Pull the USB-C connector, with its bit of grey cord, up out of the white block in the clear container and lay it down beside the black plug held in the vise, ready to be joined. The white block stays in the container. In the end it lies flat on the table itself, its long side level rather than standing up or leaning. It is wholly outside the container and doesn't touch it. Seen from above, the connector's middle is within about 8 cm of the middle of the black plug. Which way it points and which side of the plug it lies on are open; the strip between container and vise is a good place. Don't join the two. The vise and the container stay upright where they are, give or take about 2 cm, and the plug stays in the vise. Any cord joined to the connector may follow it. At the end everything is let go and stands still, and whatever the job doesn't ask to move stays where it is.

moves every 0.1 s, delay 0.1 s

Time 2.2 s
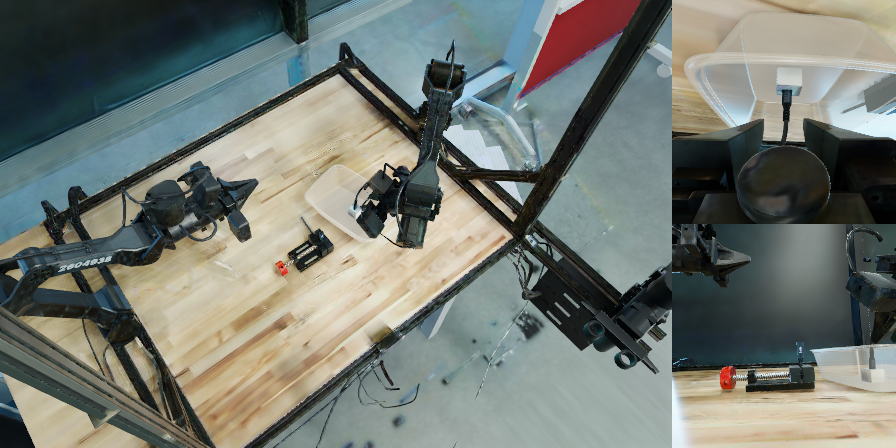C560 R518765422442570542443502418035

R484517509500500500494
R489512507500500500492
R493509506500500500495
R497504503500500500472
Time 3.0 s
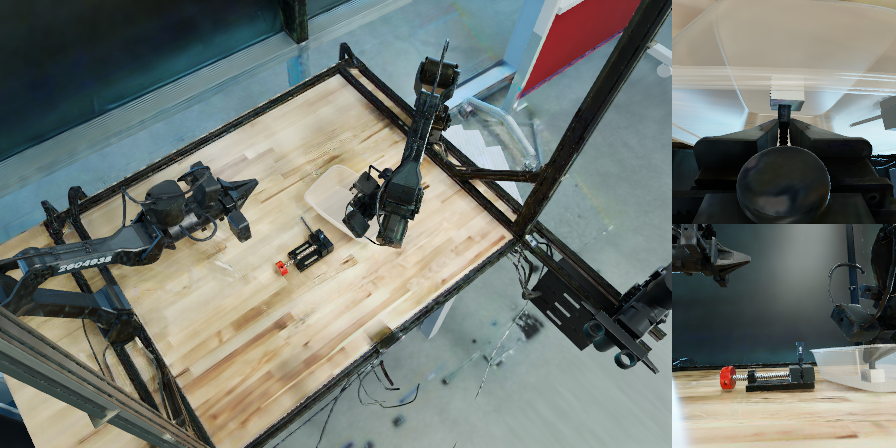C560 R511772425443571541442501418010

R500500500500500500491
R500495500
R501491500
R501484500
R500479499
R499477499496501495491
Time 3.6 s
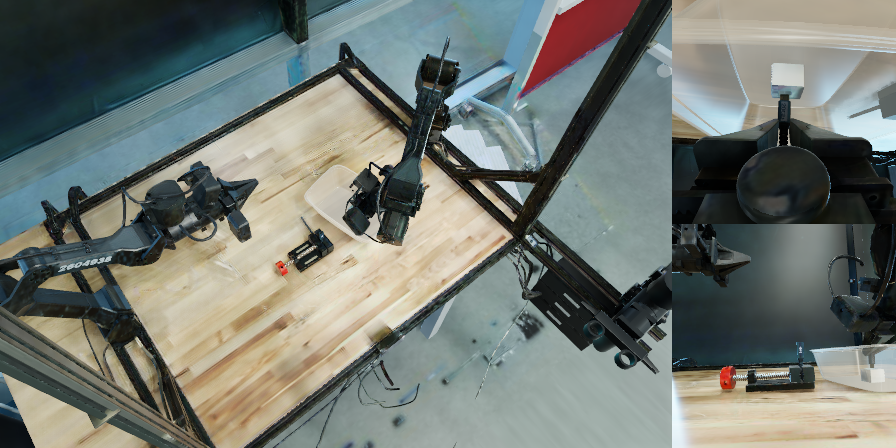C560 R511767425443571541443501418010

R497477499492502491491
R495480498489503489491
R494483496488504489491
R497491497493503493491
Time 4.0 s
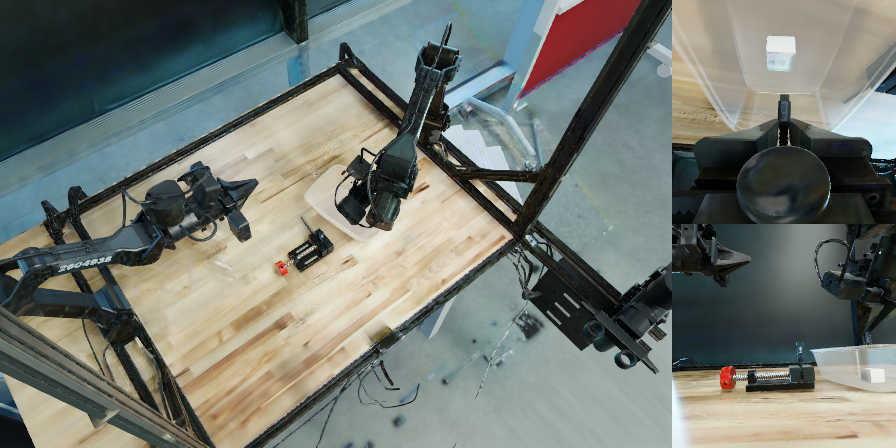C560 R510759424453581535440499420010

R499497499498501497491
hold
hold
hold
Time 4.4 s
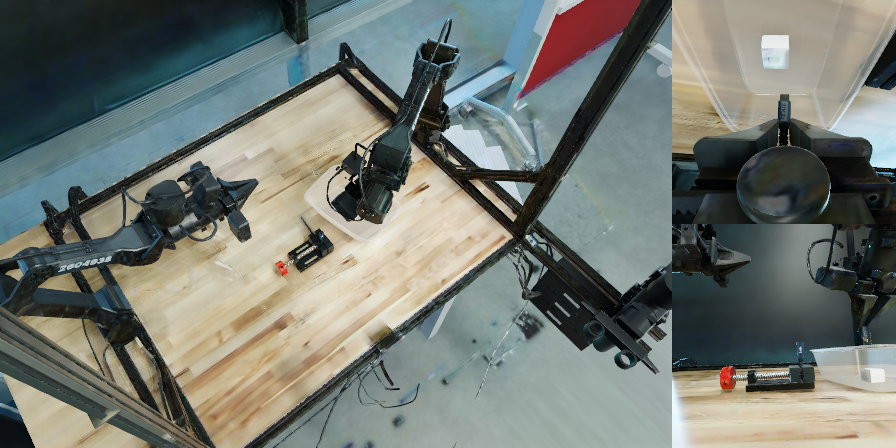C560 R509757424457584532438499421010

hold
R492498502492502492491
R485498503484505483491
R478497501480507478491
R476497498481507478491
R474498494481507479491
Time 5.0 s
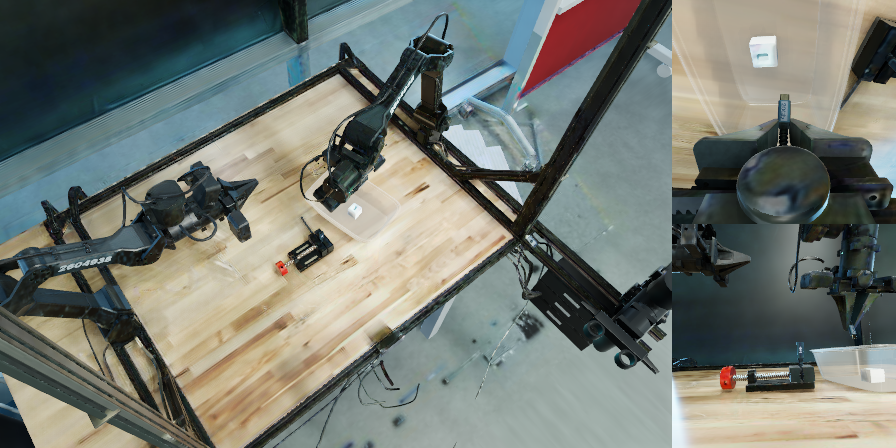C560 R502757424480597516432498427010

R473500491481507479491
R473504487480507479491
R473507486480507478491
R473514484483505480491
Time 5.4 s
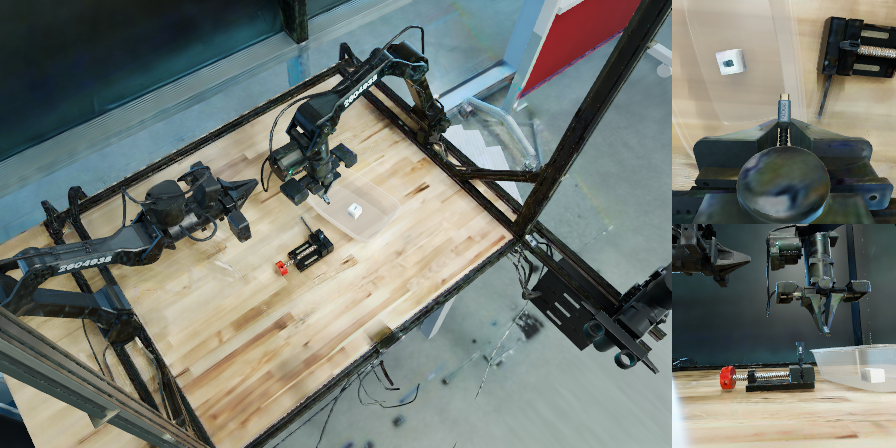C560 R491757421510599490424501435010

R471519482485505483491
R475530481491503490491
R478536481497501497491
R487533484
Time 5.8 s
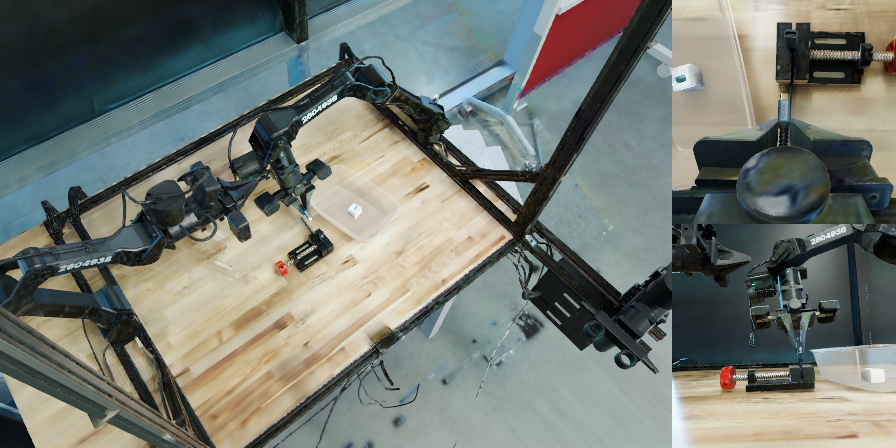C560 R481767413528592473421506438010

R493526488
R497518493
R498514496
R498506498
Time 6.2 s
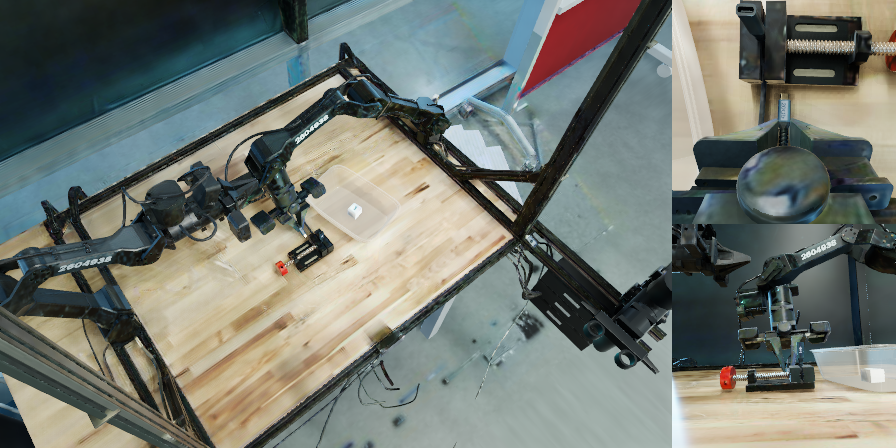C560 R478777409527593474422506438010

R500503499
hold
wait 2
R500500500500500500514
R500499500499500500511
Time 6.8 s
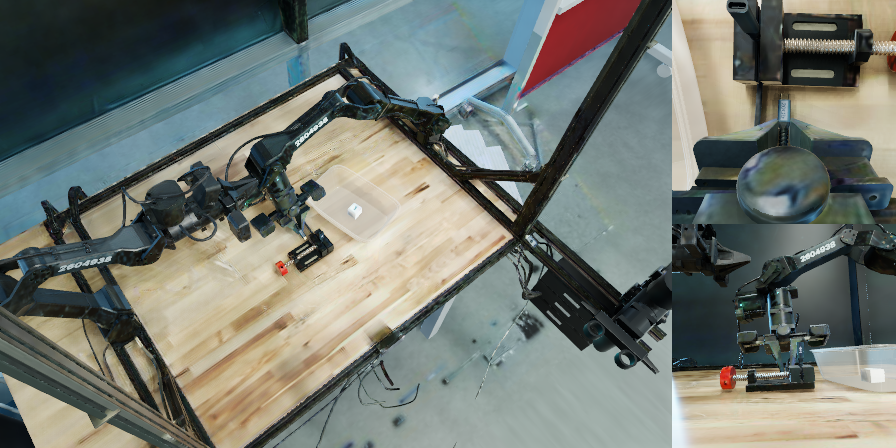C560 R478778409528593474422506438010

R500500500500500500509
hold
hold
hold
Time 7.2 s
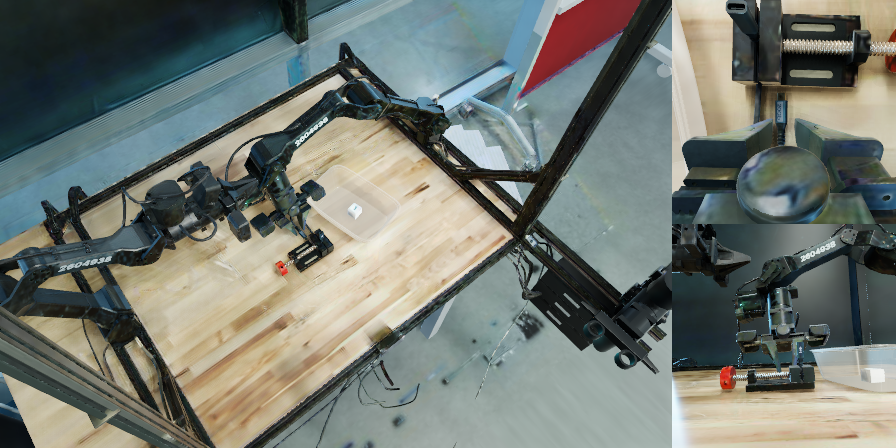C560 R478778409527592473422505438020

R499493503
R498486505
R494472514
R489461523
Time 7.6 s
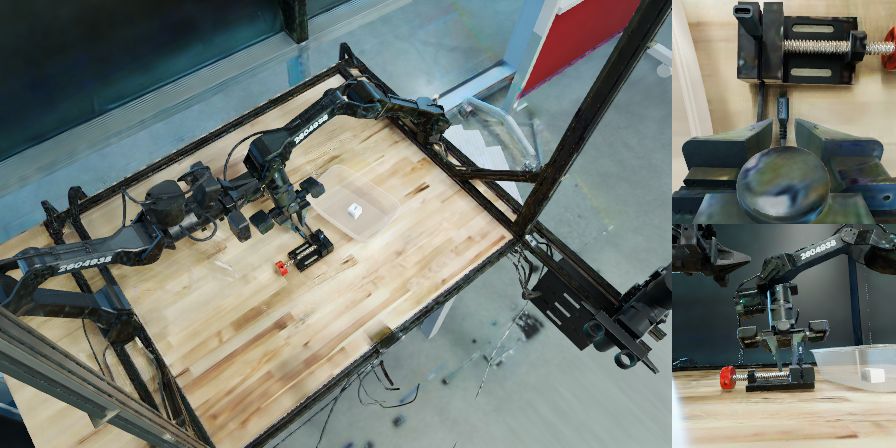C560 R477775410527592474421506438020

R492474516
R498492506
hold
hold
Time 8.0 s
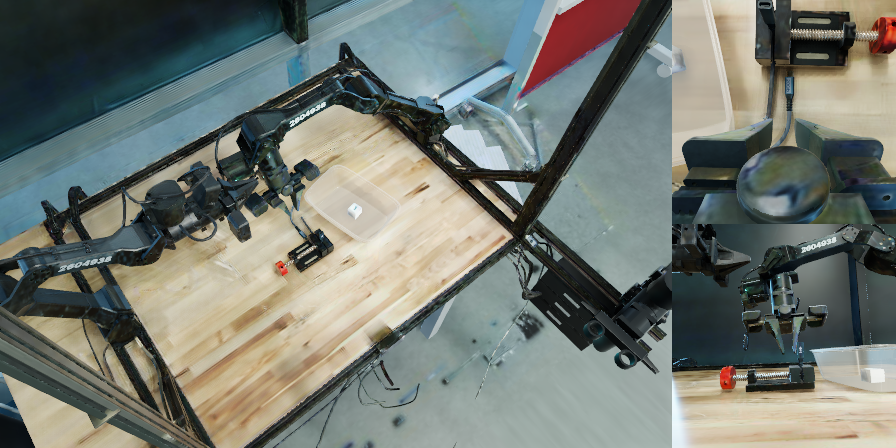C560 R475766415527592474422506438020

hold
hold
hold
hold
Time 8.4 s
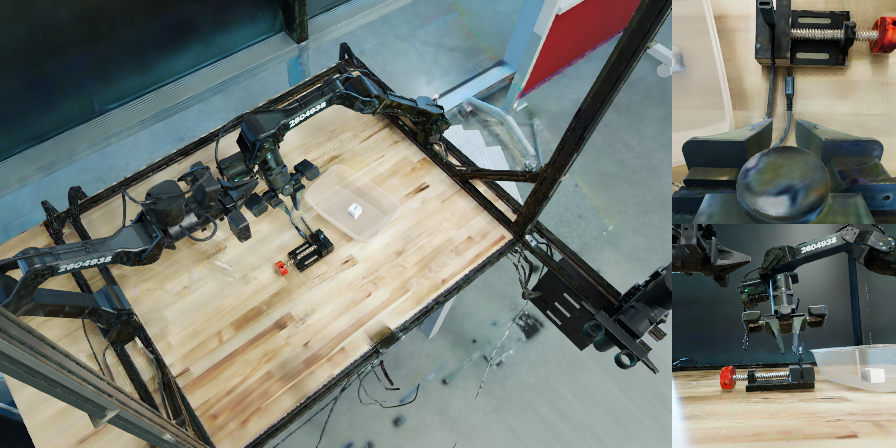C560 R475766415527592474422506438020

hold
hold
hold
hold
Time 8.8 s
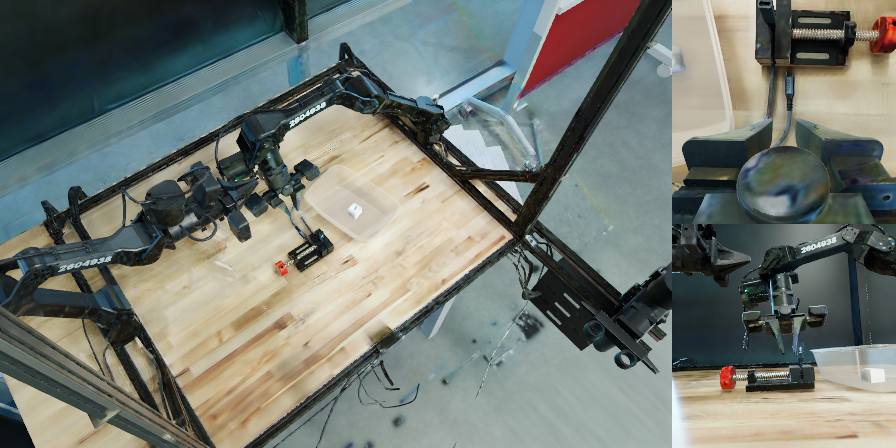C560 R475766415527592474422506438020

hold
hold
hold
hold
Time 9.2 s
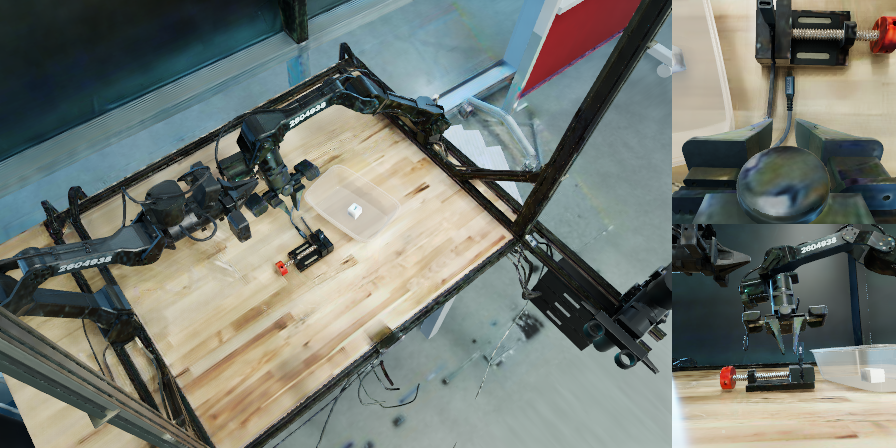C560 R475767415527592474422506438020

done
